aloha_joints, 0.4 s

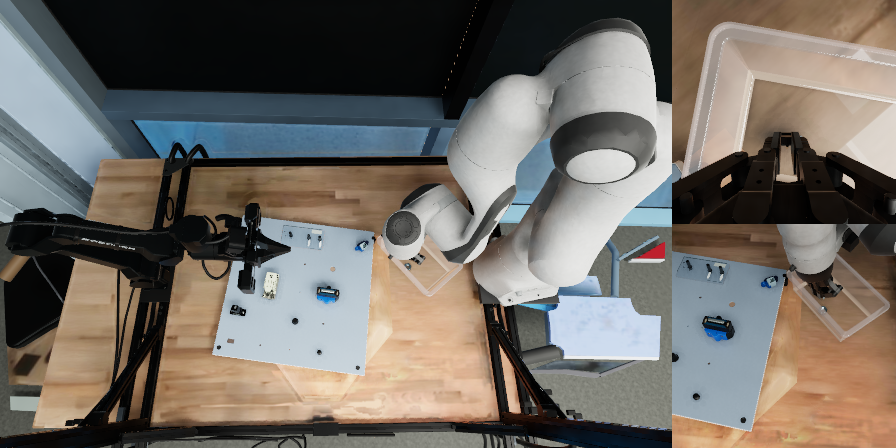R joints -23 7 8 -168 -52 161 121, 254 -61 30, -17 -20 -97, -76 65 0, 10. Camera 451 300 1072, -1 -39 -92, -100 0 1
[-0.404, 0.123, 0.139, -2.932, -0.905, 2.816, 2.117, 0.12]

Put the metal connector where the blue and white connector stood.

[-0.382, -0.061, 0.203, -2.995, -0.579, 2.738, 1.864, 0.00]
